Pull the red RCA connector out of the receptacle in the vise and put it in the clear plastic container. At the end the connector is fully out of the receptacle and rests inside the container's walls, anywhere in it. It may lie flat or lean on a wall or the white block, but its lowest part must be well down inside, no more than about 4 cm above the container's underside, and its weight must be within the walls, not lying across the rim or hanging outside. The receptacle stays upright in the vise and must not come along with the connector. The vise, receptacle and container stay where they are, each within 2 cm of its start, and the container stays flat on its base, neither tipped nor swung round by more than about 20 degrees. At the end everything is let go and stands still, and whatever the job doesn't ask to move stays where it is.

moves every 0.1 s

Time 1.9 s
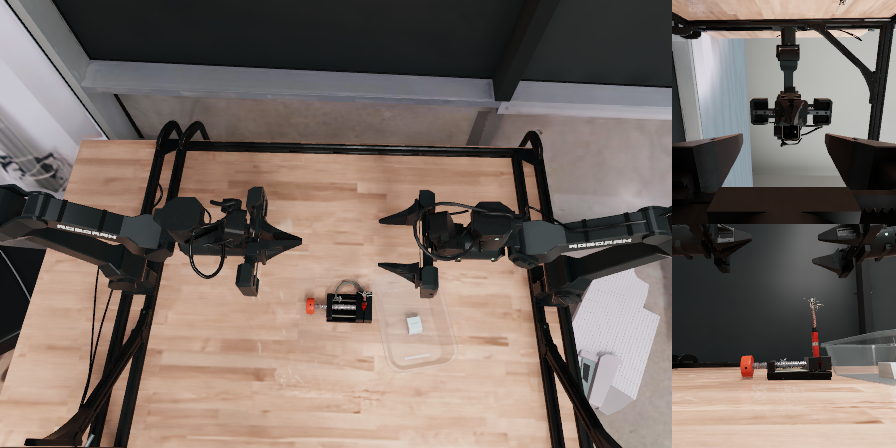C565 R513696333401509505495499400080

R502513494500499494470
R503527489501498488470
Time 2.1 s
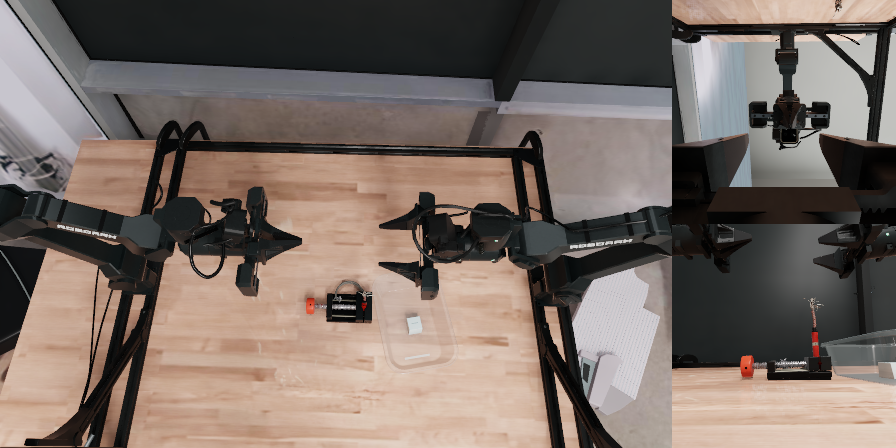C565 R514697332401510505495499400069

R504546482501496480482
R505558478501494475500
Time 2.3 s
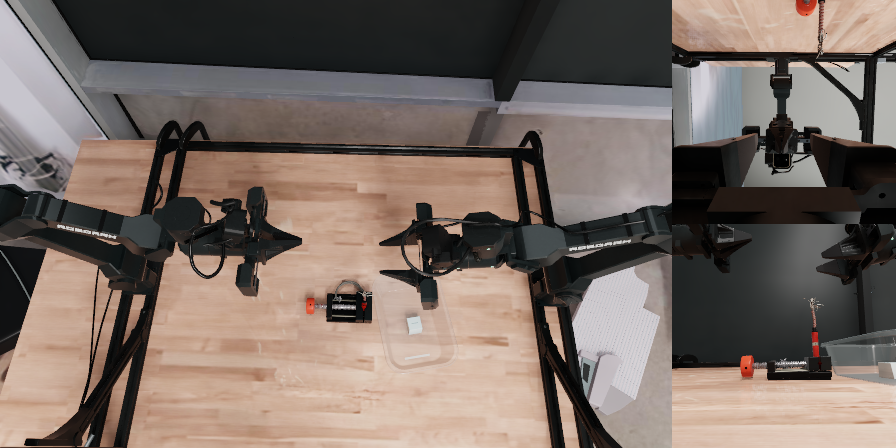C565 R515709328404528501499501400051

R504564478501494473500
R502564480502494474500
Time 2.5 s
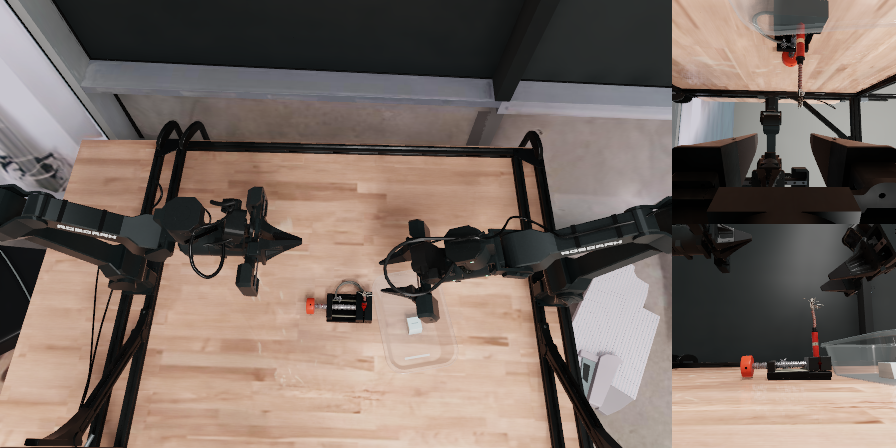C565 R516719324409541498502501400051

R499555486502495478500
R497545490501496481500
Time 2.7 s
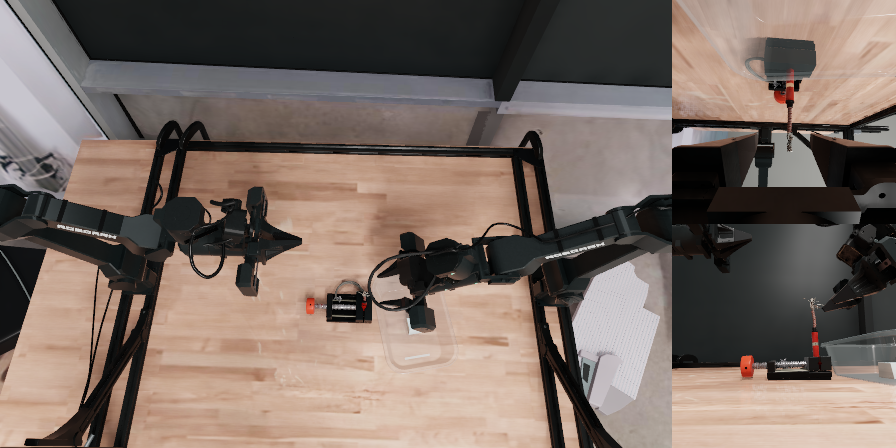C565 R516733321419558496506501400051

R497531495500497487500
R497521497500498492500
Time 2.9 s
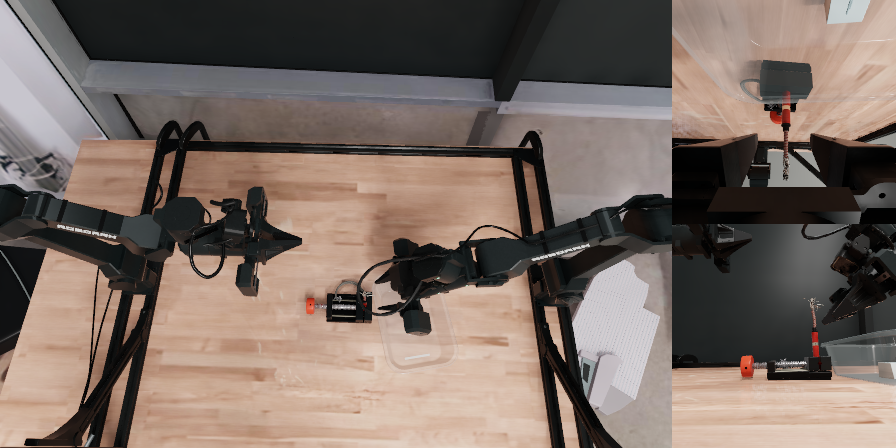C565 R516738320424565494508500400051

R498511499500499496500
R499503500
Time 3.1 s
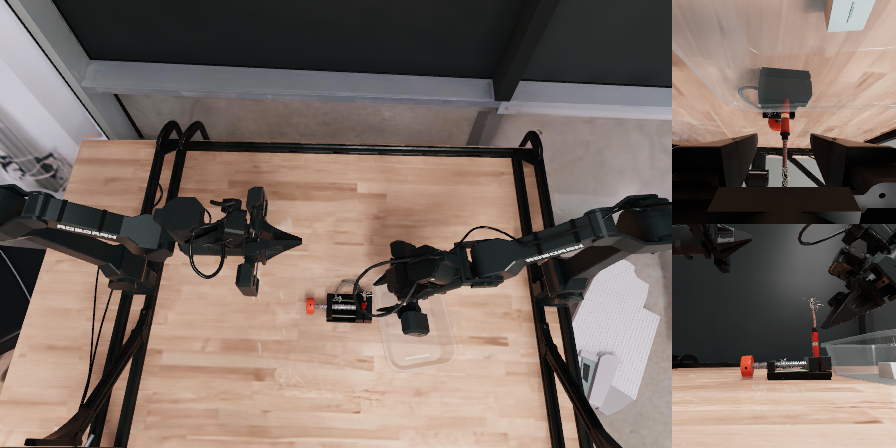C565 R515740320425566494508500400051

hold
hold
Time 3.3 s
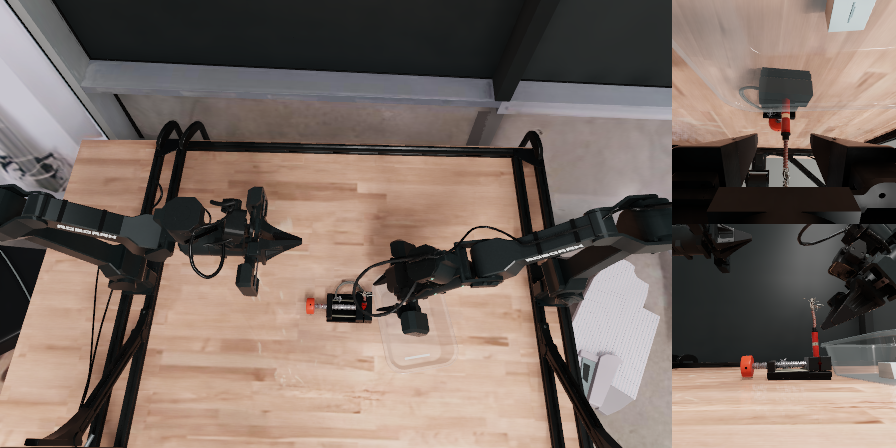C565 R515740320426566494508500400051

hold
hold
R492507498500500500485
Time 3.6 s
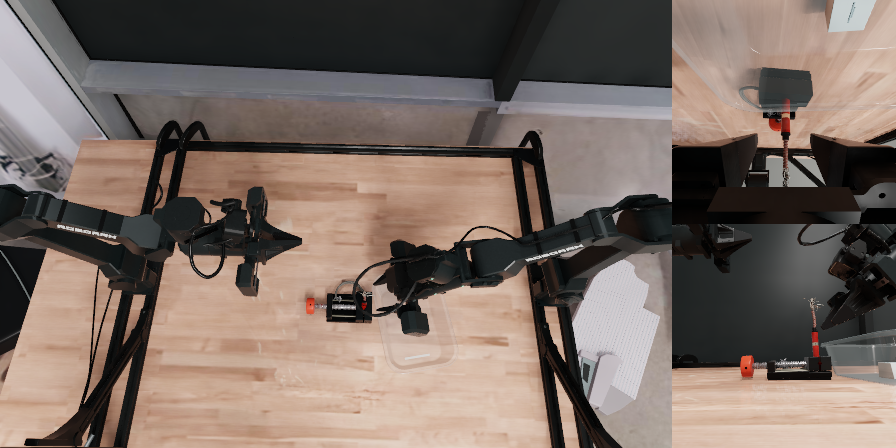C565 R515740320426566494508500400051

R483512496500500500485
R481513497500500500491
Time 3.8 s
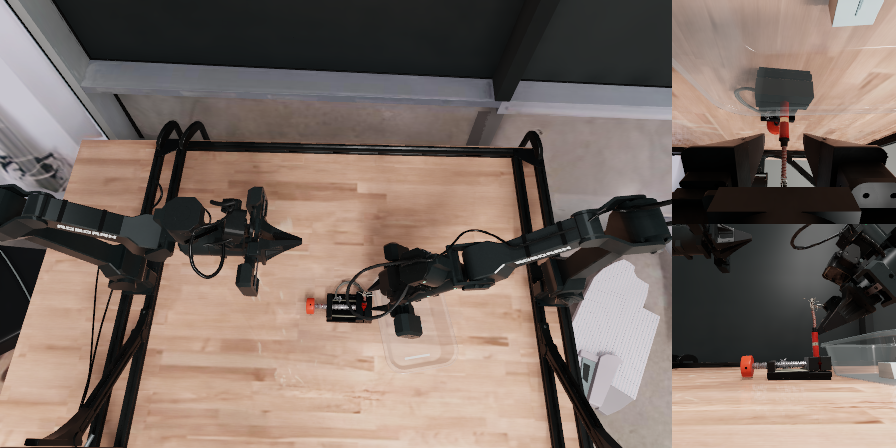C565 R512742320426567493509500400037

R484513498
R489509499
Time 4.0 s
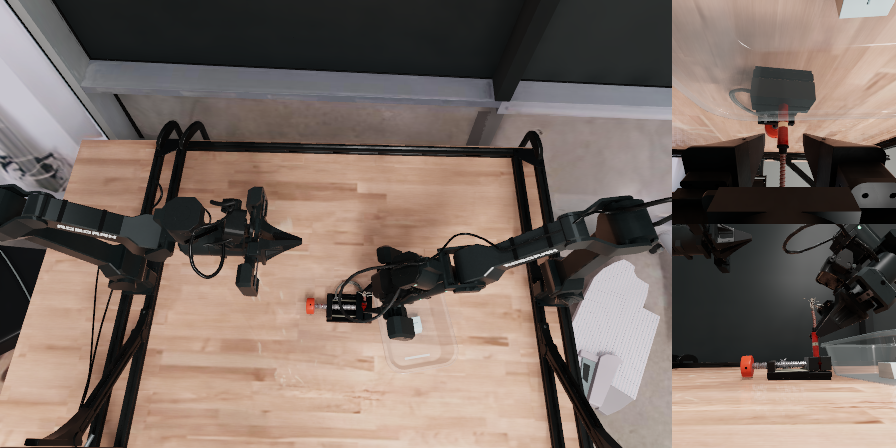C565 R509745319426567493509500400036

R493507500
R496504500
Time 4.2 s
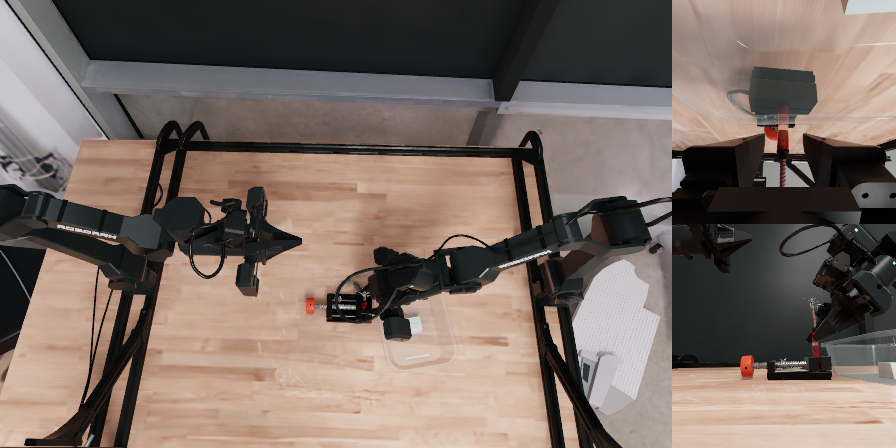C565 R507747319426567493509500400036

R498501500
hold
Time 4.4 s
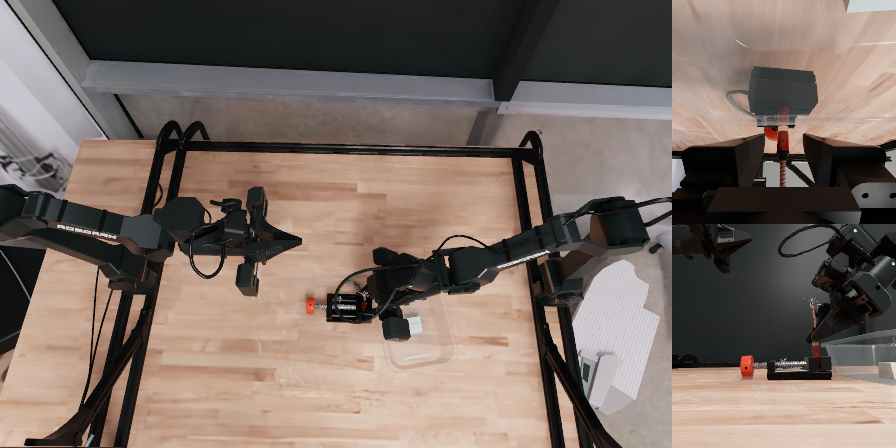C565 R507747319426567493509500400036

hold
hold
R500501500500500500464
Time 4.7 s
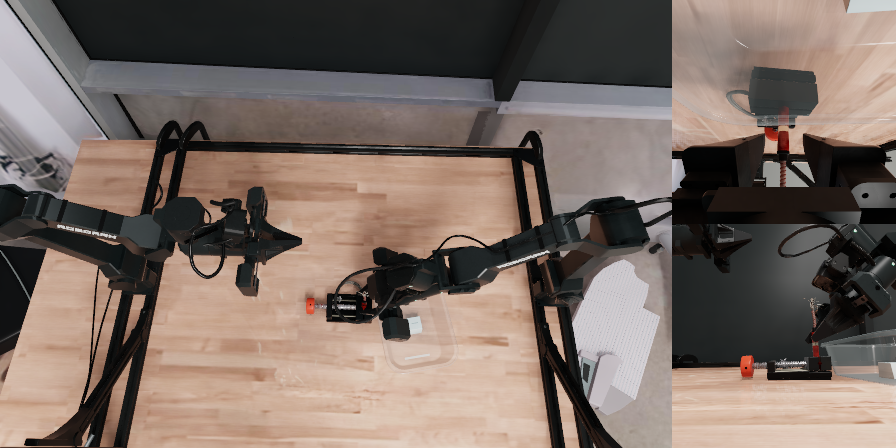C565 R507747319426567493509500400030

R500499500500500500464
R500500500500500500477
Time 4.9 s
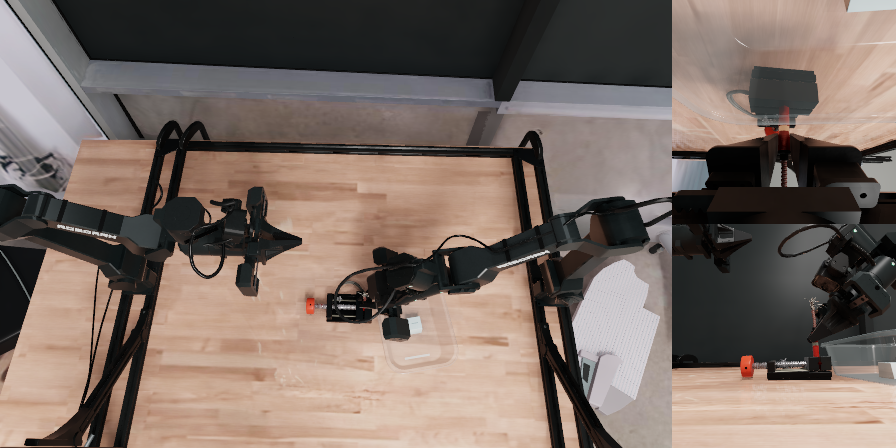C565 R507747319426567493509500400011

R500500500500500500490
R500500500500500500490
R500501500500500500490
R500499503
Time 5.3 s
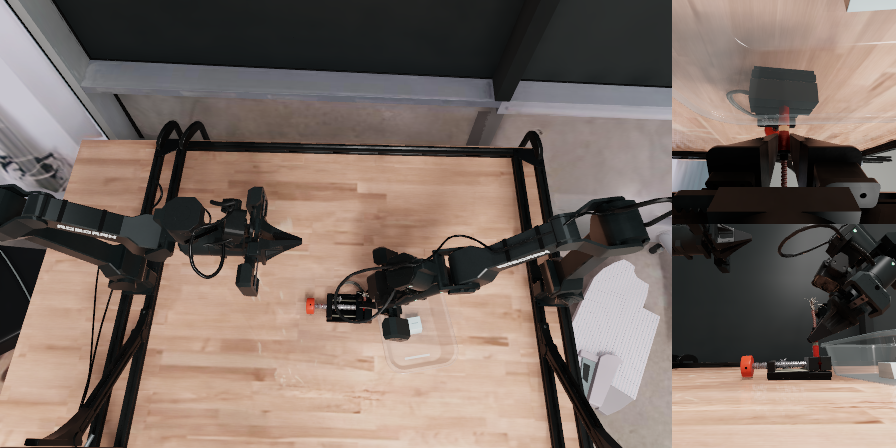C565 R507747319426567493509500400011

R500498506
R499476506
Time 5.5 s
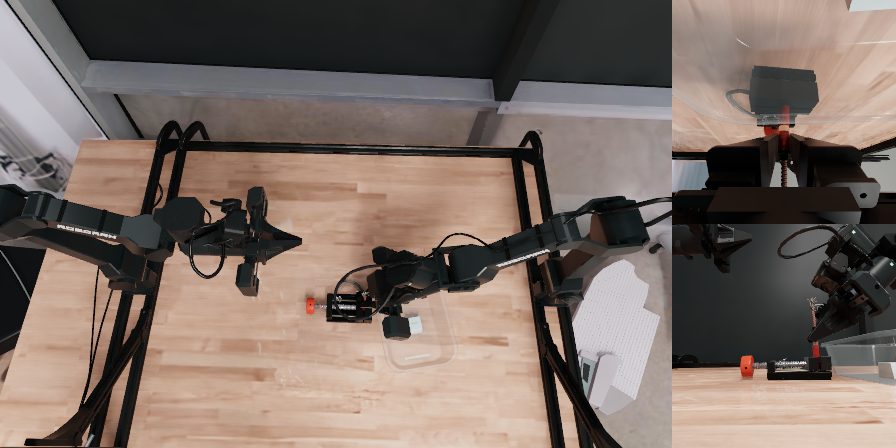C565 R507745319426567492510498401011

R499453505
R498462504
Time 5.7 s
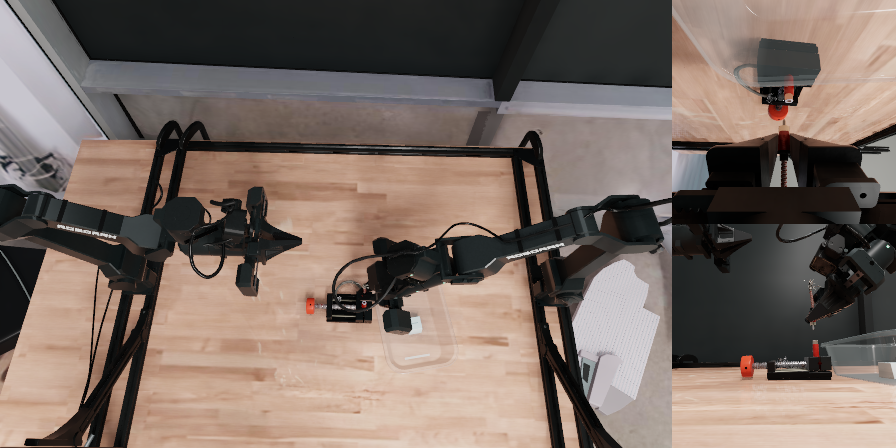C565 R507736321425566493509499400011

R500488503
R501503499
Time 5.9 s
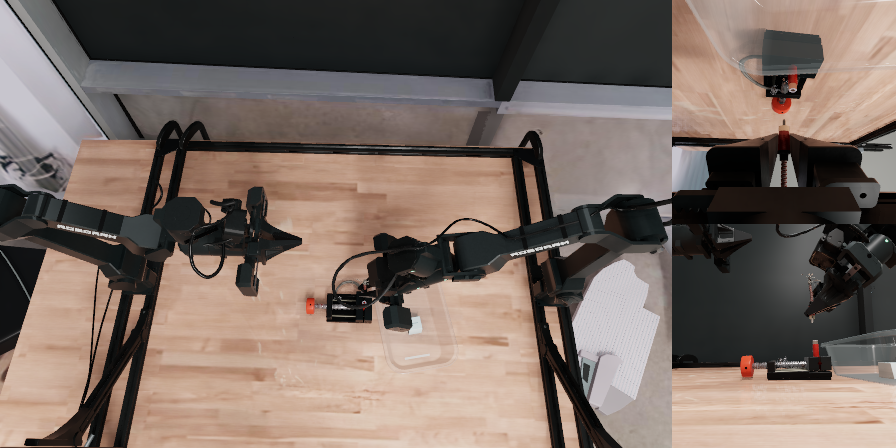C565 R507735321426566494508500400011

hold
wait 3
R515501501502499491491
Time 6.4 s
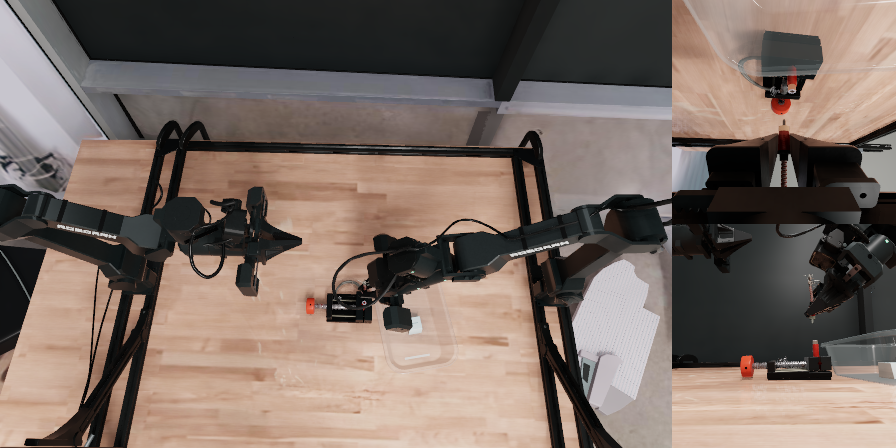C565 R507735321426567494508500400011

R530500503503497482491
R548502505505495472491
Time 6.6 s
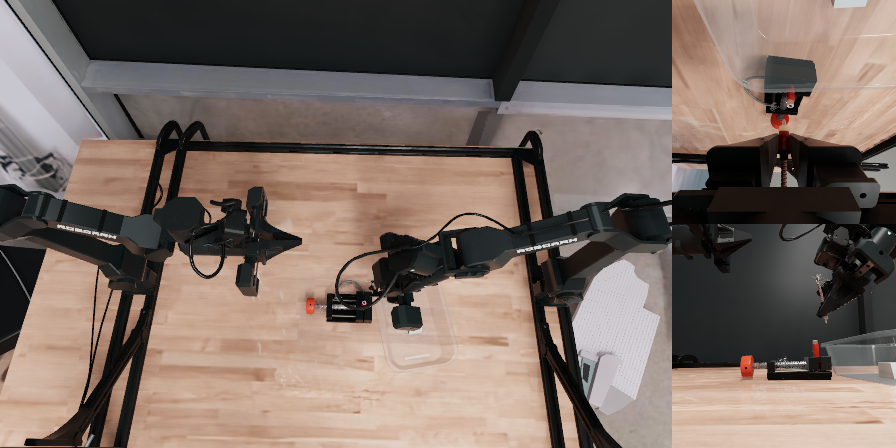C565 R512735321434575494510500401011

R559505505506494466491
R556519505507494464490
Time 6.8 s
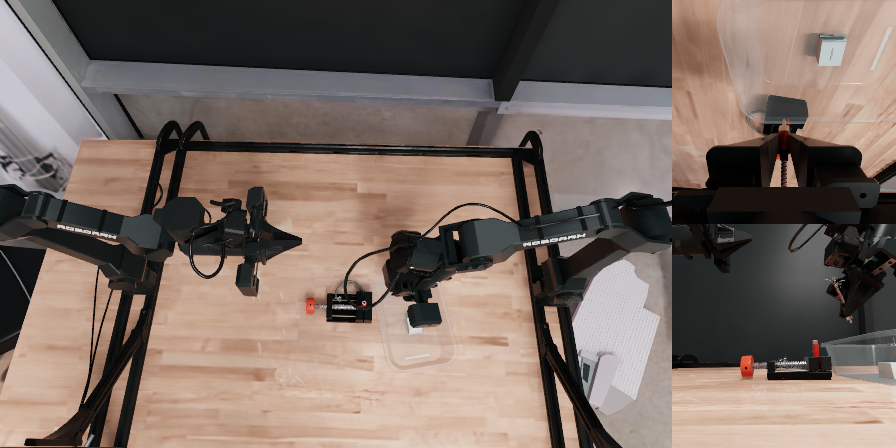C565 R527736322459591494516500401011

R550534505507494463491
R531542503506495470491
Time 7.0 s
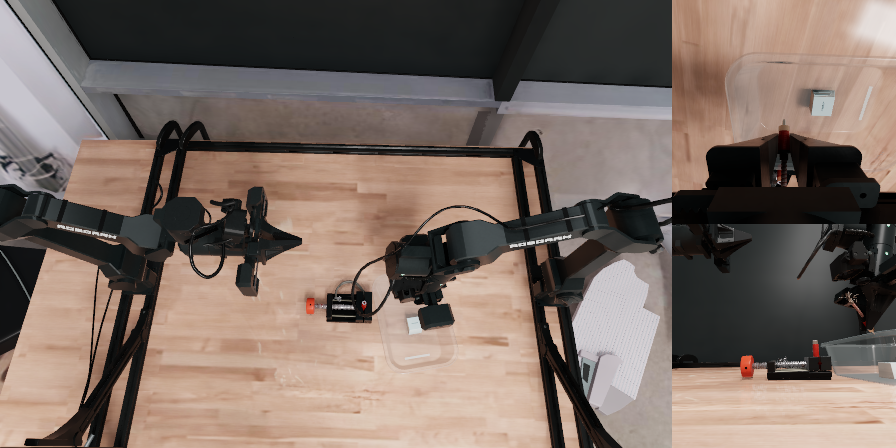C565 R536744323483598496520499402011

R515541502504496477491
R504534501502498489491
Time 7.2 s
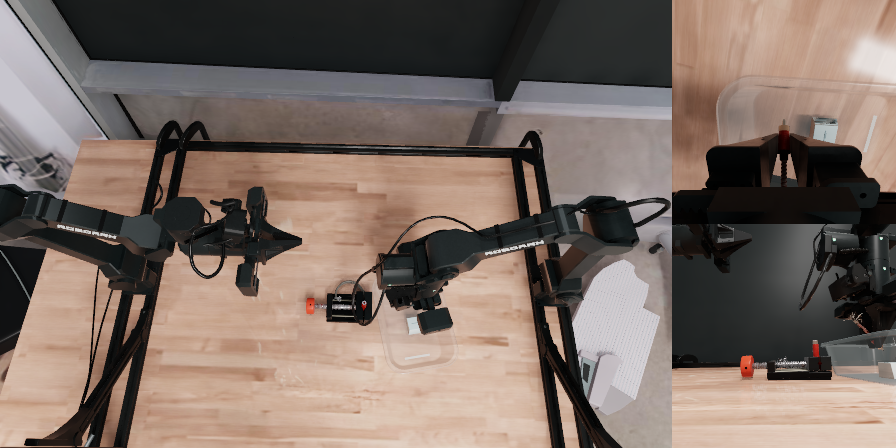C565 R538750323494600498522499402011

R502528500501500497491
R501520500
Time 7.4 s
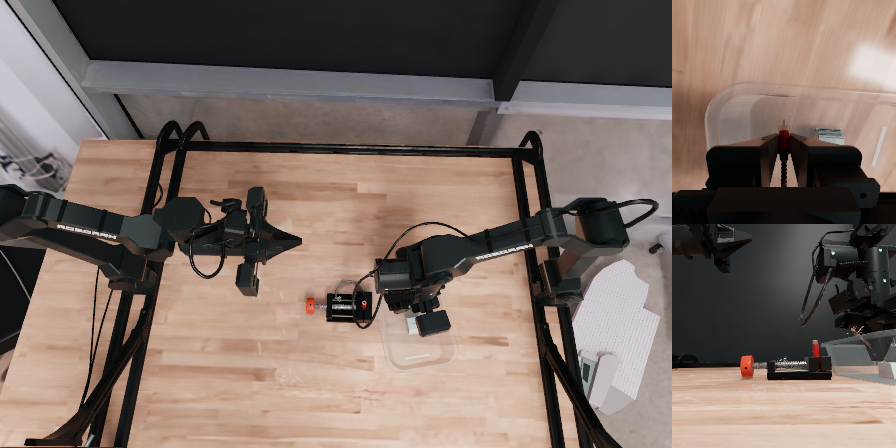C565 R539757323498600498522499403011

R500514500
R500507500
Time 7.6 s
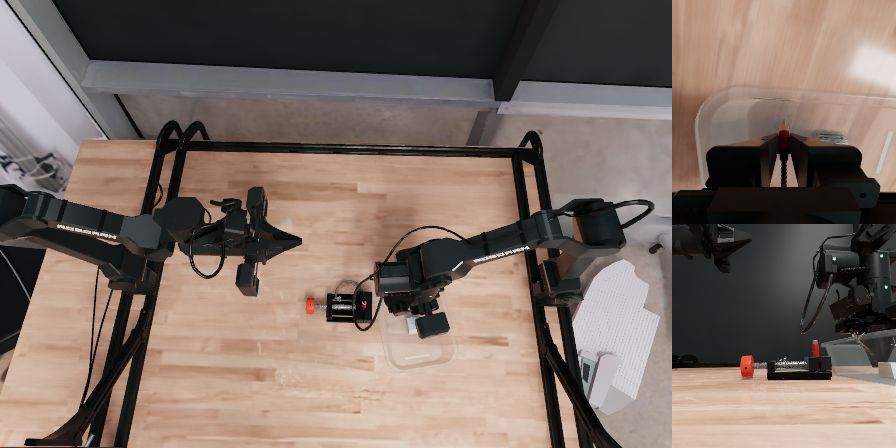C565 R539759323497600498522499403011

R500502500
R500499500
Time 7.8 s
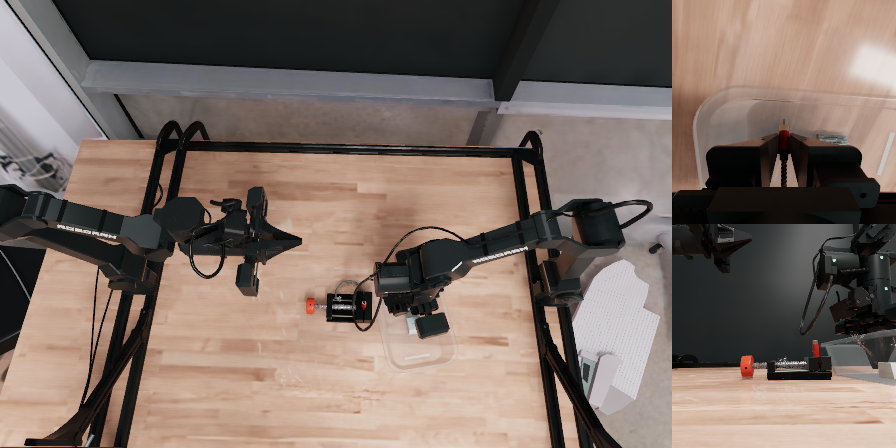C565 R539759323497600498522499403011

hold
R500500501500500500515
R500500500500500500515
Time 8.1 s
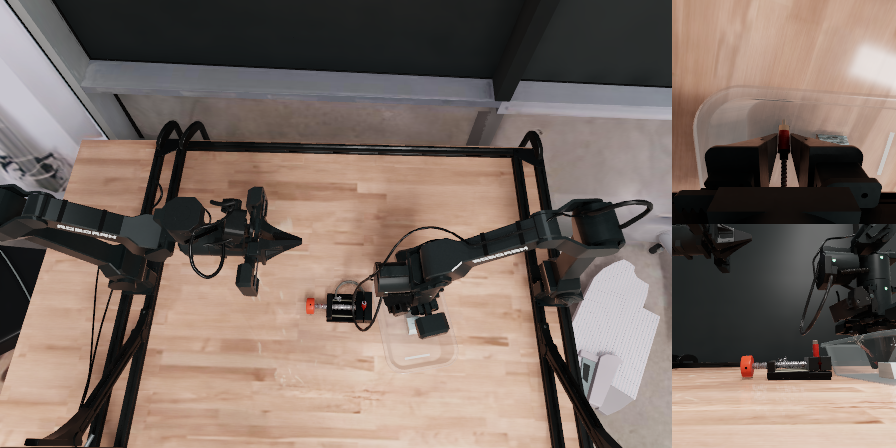C565 R539759323497600498522499403017

R500500500500500500513
hold
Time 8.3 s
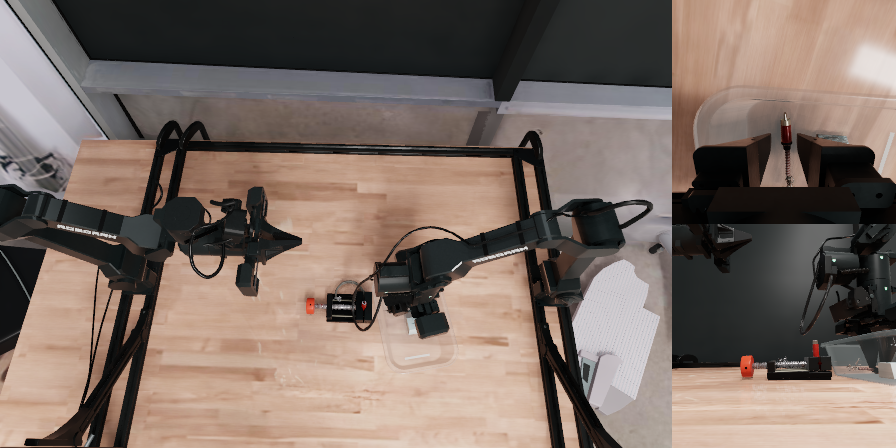C565 R539759323497600498522499403025

hold
hold
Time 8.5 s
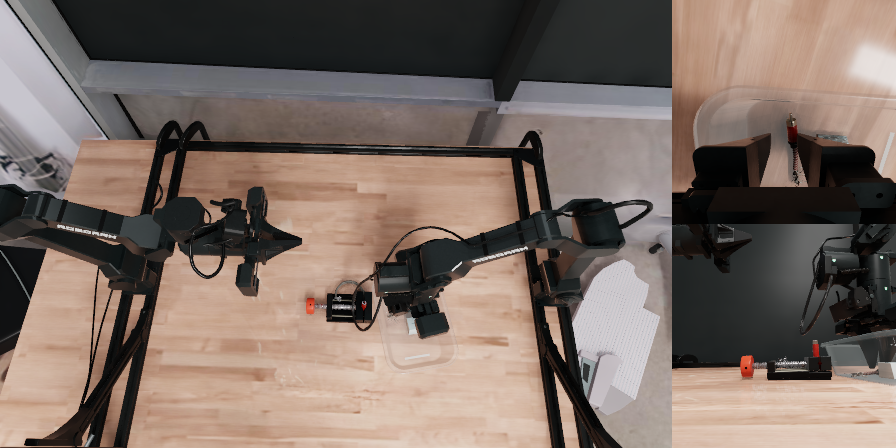C565 R539759323498600498522499403025

hold
R500487500
